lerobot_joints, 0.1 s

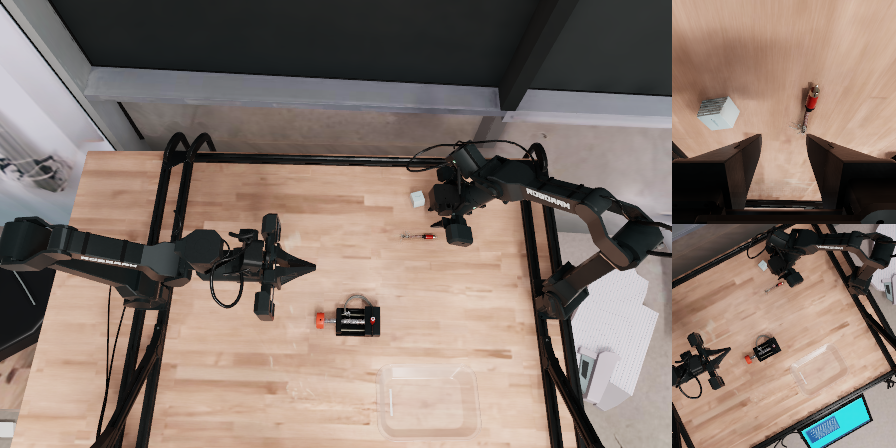R joints -48 91 50 -30 -23 -48, 267 -195 60, 50 4 -87, -8 100 0, 39. Camera 493 275 1124, 1 -39 -92, -100 -3 1
{"j1.pos": -48.0, "j2.pos": 91.3, "j3.pos": 50.4, "j4.pos": -30.1, "j5.pos": -23.5, "j6.pos": -48.5, "grip.pos": 48}

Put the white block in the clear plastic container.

{"j1.pos": -53.8, "j2.pos": 97.6, "j3.pos": 57.9, "j4.pos": -34.6, "j5.pos": -27.7, "j6.pos": -59.2, "grip.pos": 59}
